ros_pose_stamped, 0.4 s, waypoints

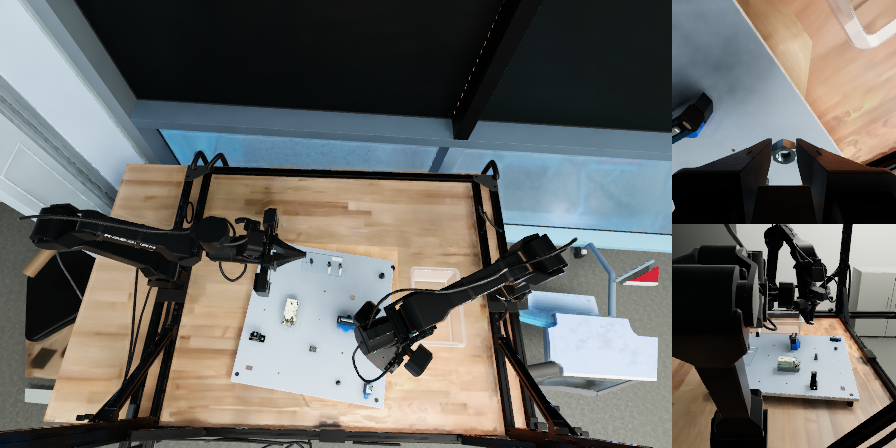R 337 170 100, 13 15 -98, -77 63 -1, 18. Camera 466 289 1026, 0 -43 -90, -100 -4 2
pose: {position: {x: 0.3373, y: 0.1696, z: 0.0998}, orientation: {x: -0.426, y: 0.899, z: 0.040, w: 0.092}}
gripper: {position: 0.0184}

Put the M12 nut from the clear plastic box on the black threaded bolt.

pose: {position: {x: 0.4193, y: 0.2350, z: 0.0852}, orientation: {x: -0.628, y: 0.772, z: 0.056, w: 0.083}}
gripper: {position: 0.0000}
